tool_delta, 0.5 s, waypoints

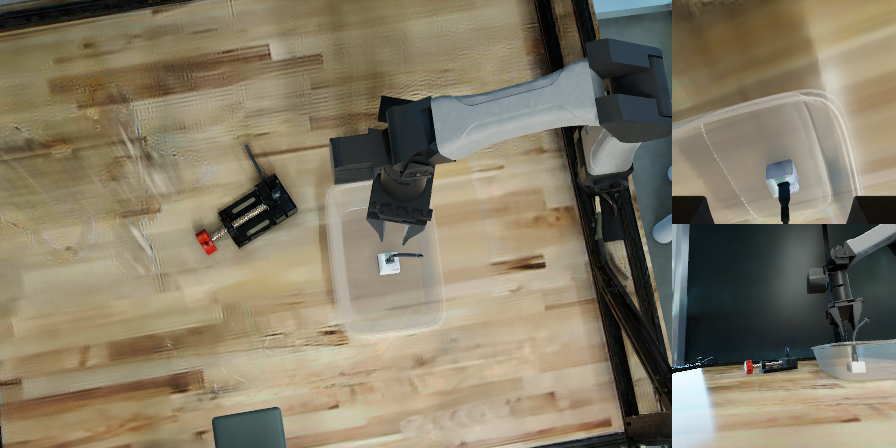R 77 1466 276, -2 99 -17, 99 -1 -17, 26. Camera 1558, 0 98 20, 100 0 0

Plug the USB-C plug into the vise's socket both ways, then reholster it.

R486500556500500496501
